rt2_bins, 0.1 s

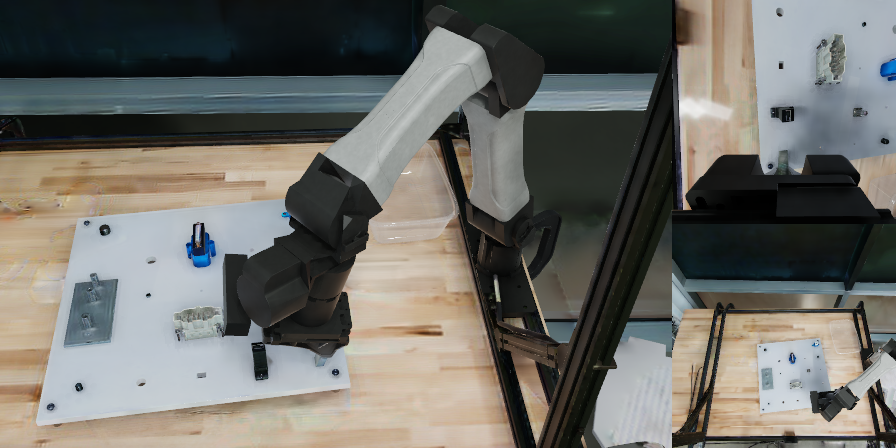R 259 188 69, 23 -15 -96, 9 -98 17, 13. Camera 264 754 762, -2 -76 -66, -100 3 0

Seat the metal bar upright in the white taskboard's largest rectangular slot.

0 131 127 127 132 137 129 255
